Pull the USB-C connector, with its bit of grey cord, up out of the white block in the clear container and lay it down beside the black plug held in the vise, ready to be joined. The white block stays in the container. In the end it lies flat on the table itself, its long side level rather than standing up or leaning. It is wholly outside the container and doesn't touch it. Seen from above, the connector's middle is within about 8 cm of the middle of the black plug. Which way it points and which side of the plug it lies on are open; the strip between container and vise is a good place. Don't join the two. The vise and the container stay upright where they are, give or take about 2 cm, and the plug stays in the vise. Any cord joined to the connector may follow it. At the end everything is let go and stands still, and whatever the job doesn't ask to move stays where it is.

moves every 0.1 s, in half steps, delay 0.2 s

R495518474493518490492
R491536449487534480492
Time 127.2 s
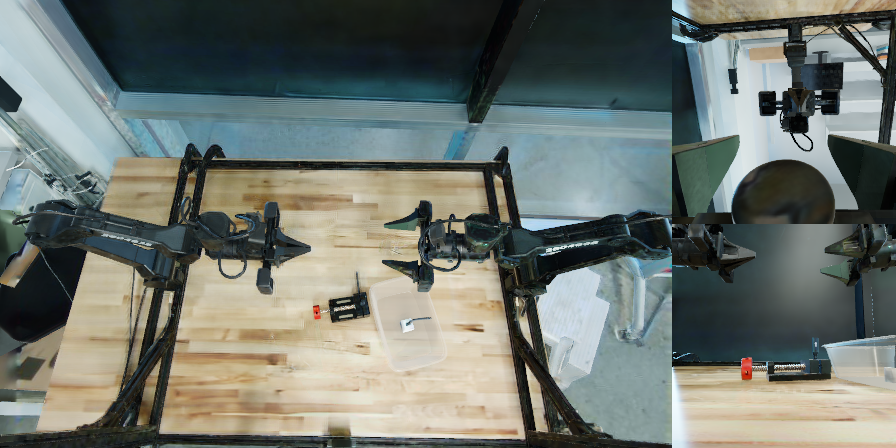C566 R523702324401507507492495400080

R502546431483544475488
R512548424483544475492
R524550416484540477487
R530550423485540478491
R537552422485538478487
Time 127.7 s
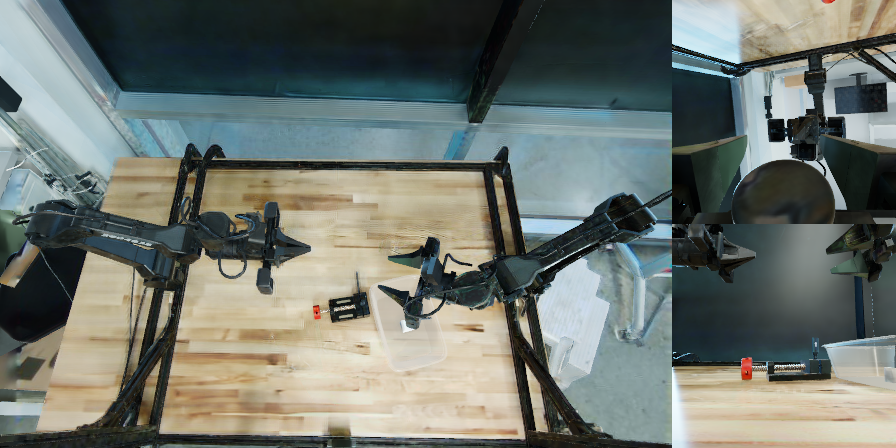C566 R524711307411528537459490410063

R541552427485538478491
R544558433485538478487
R547562436484538479492
R549568447484540477488
R550572457483544475491
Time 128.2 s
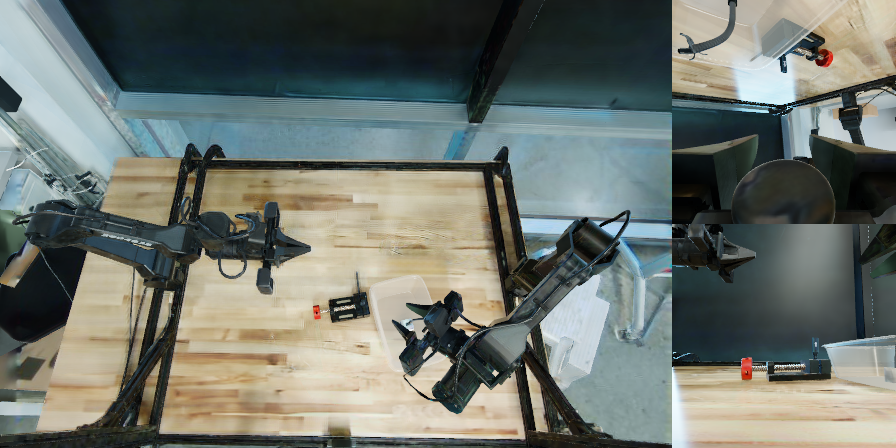C566 R535725289435548559429490430043

R545578478484544474495
R540580496483542475500
R527572518485536478500
R520562528488530481500
R508532520493516490500
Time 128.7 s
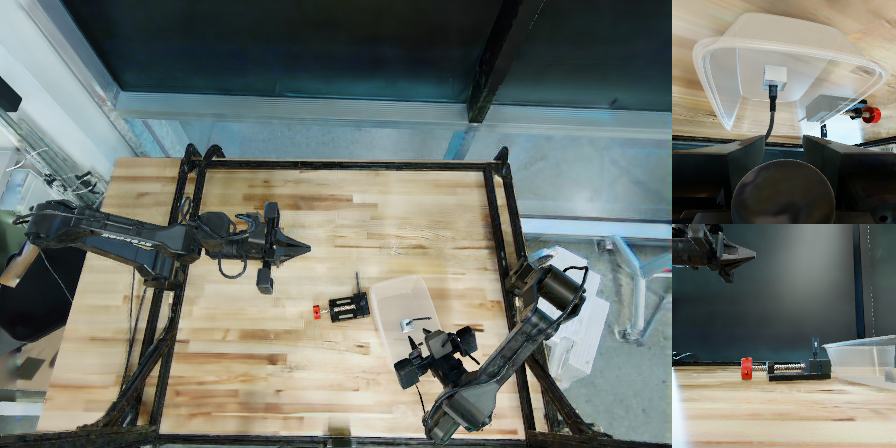C566 R545744285471567568408499462035

R503512506499504496500
hold
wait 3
R494516514500504500500
R486532526499508501500
R487538533500506500494
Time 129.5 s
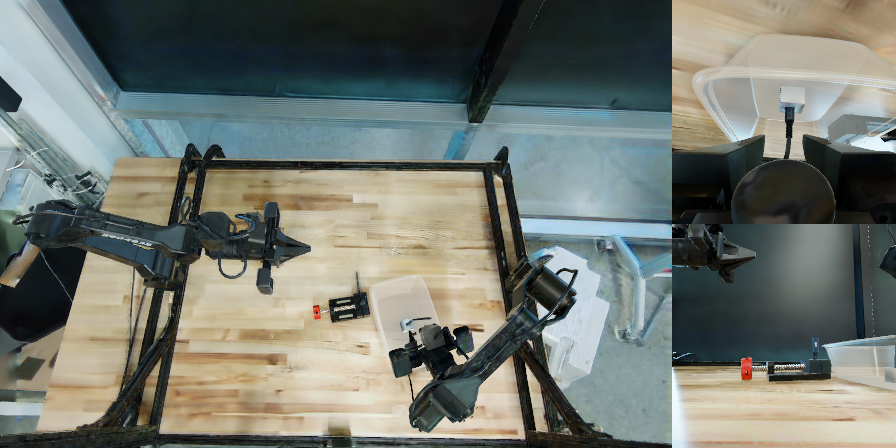C566 R546749288479569569405502469035

R490534531500502500494
R495526524501500499493
R496518520
R498508510500500500472
R501504504500500500474
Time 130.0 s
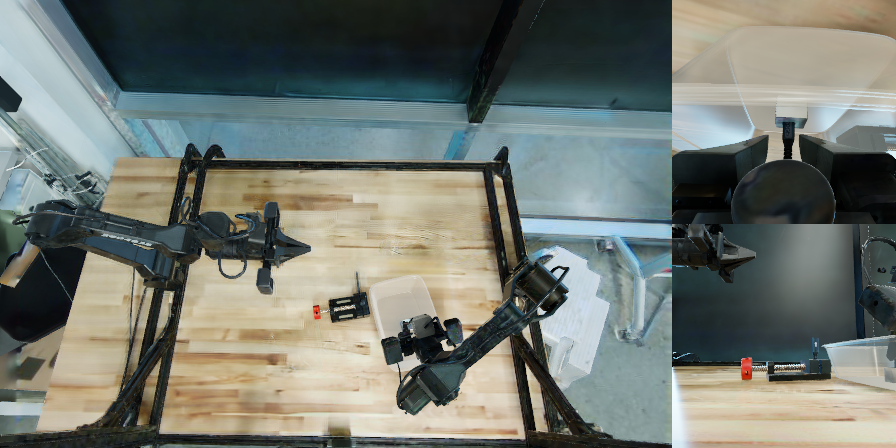C566 R543756295481570569404502472027

R500500500500500500486
R501500501500500500490
R499500501500500500490
R501500501500500500490
R500492500
R500482500
R501468501
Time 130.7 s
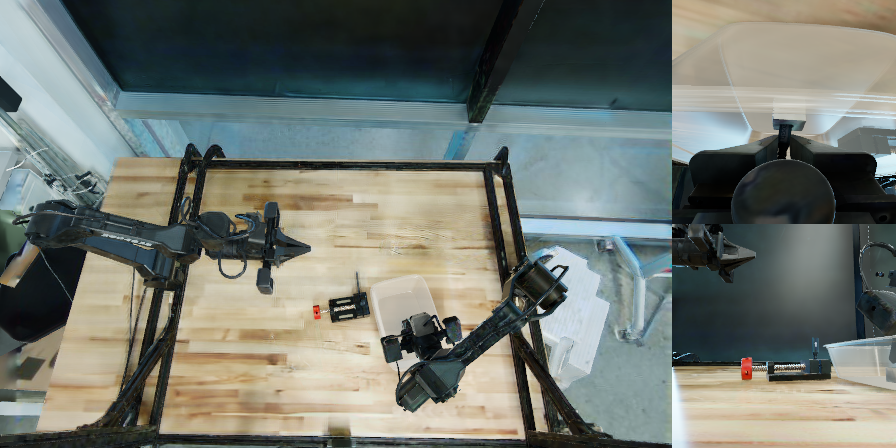C566 R543756295481570569404502471011

R501458501
R499454501489500497490
R497454503478500493490
R491460505469502493490
R488470508466502493490
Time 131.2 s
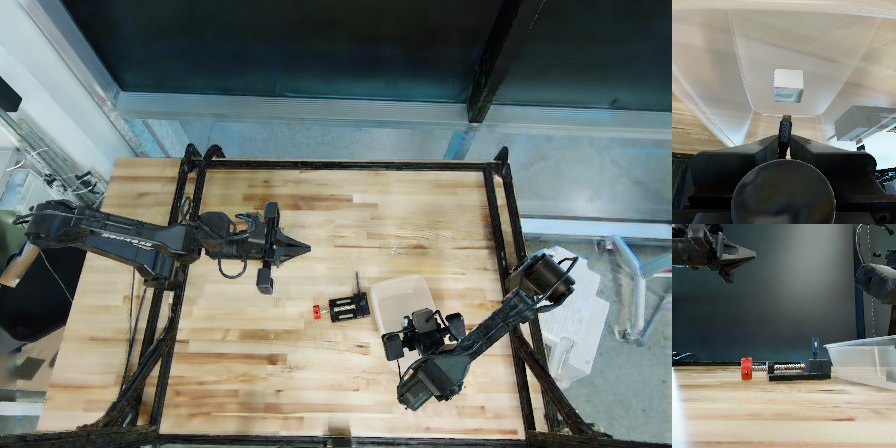C566 R543747295482575564404502471011

R491484505480500496490
R496494501493500498490
hold
hold
hold
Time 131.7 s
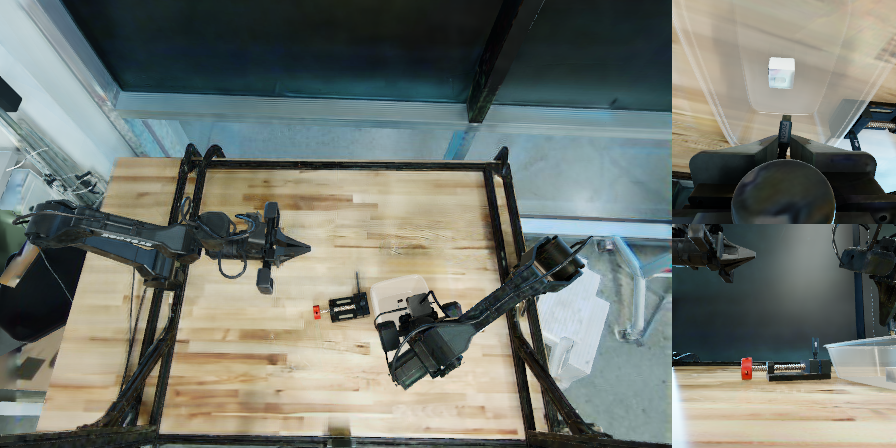C566 R541743296485584552404501472011

hold
R479496519479502495490
R459492535459502491490
R442488553445502490490
R441490560445502488490
R438496562445502488490
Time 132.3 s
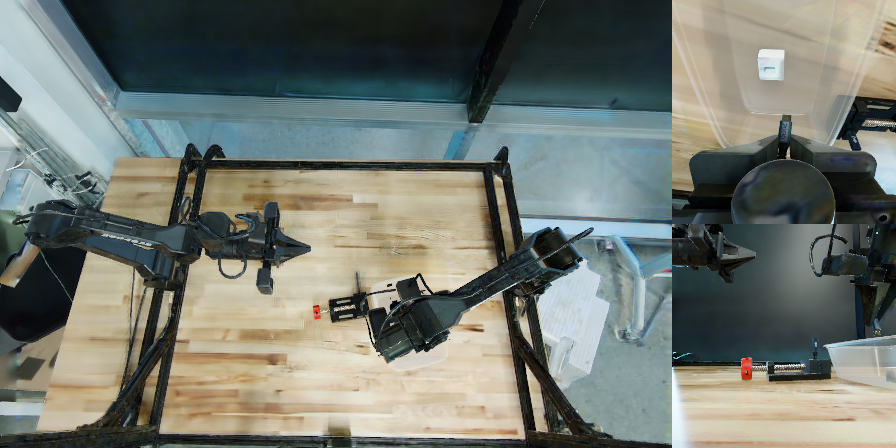C566 R534742302491594532403500474011

R438500560445502488490
R437510555444502489490
R440518553444502489490
R443536541444502489490
R445548534445502488490
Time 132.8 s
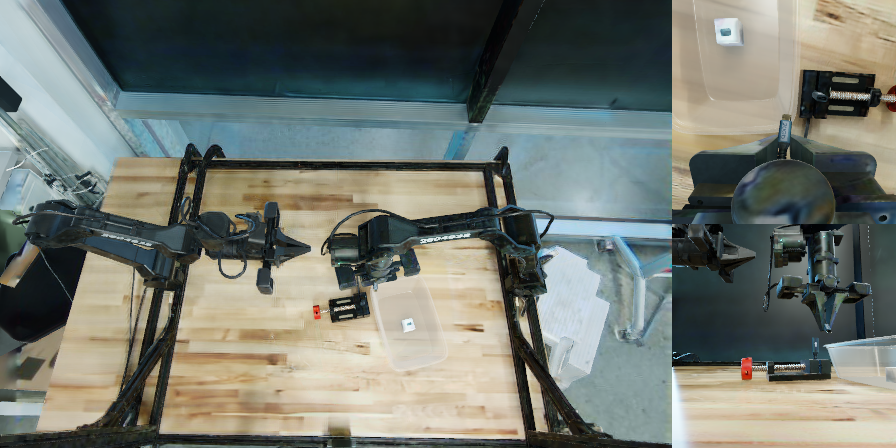C566 R518743318502599483402498479011

R454562521465502491490
R463574510485500498490
R475566499
R483550496
R490532492
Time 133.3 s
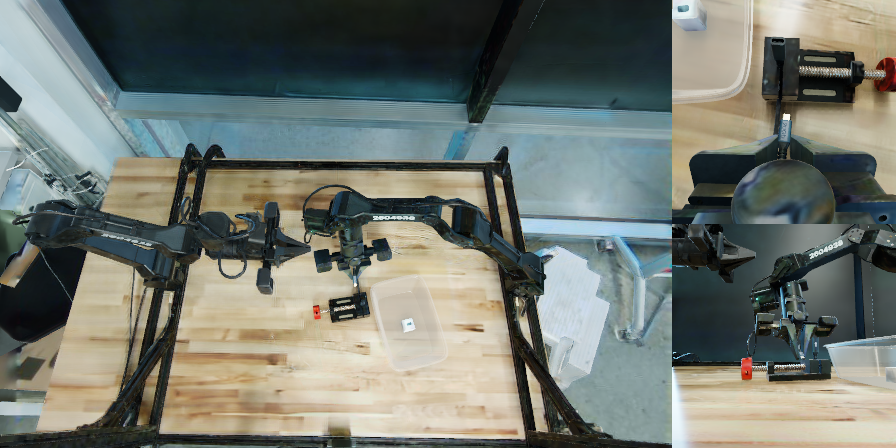C566 R508759322507591458402498481011

R495526494
R499514496
R501504499
hold
hold
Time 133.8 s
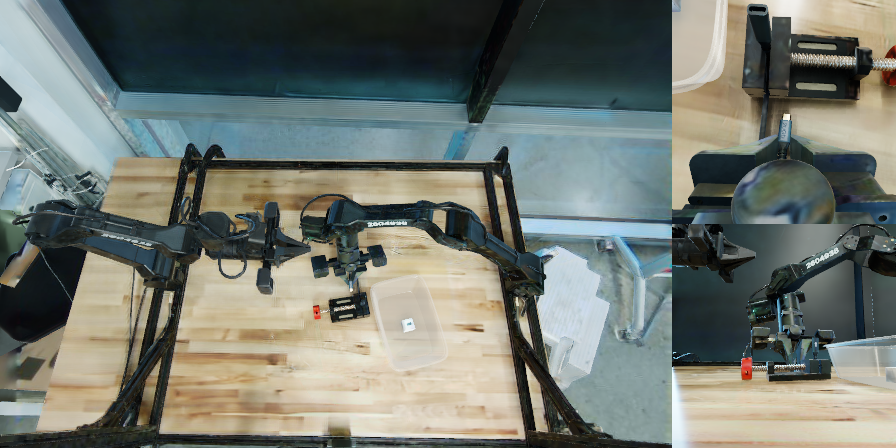C566 R507764321507590458402498481011

hold
hold
R500502500499500499514
R500502500499500499510
R500502500500500500508
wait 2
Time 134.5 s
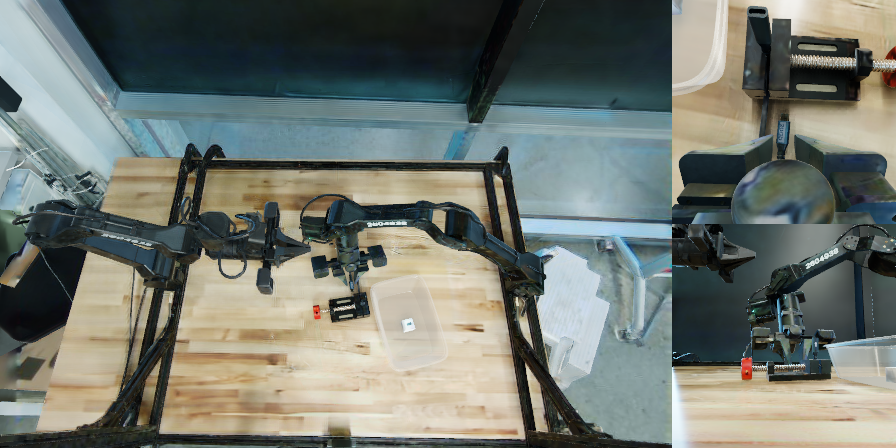C566 R507764321507590457402499481020

hold
R501488507
R502472511
R503444536
R508424553
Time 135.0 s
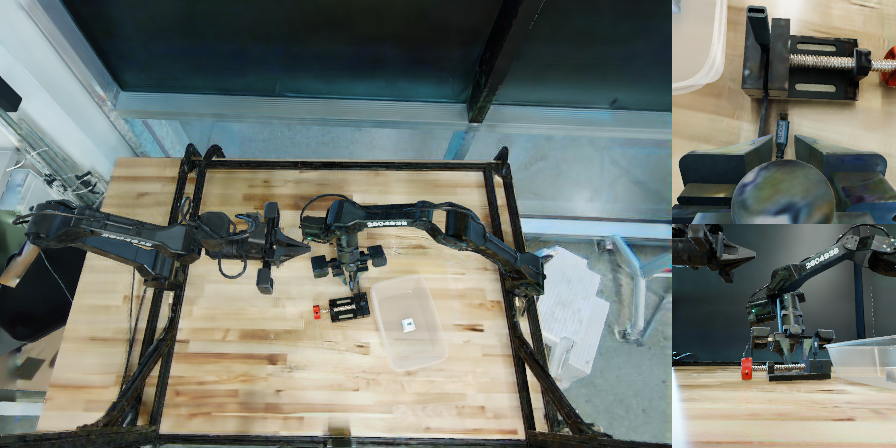C566 R507762321507590457402499481020

R504448537
R501484513
hold
hold
hold
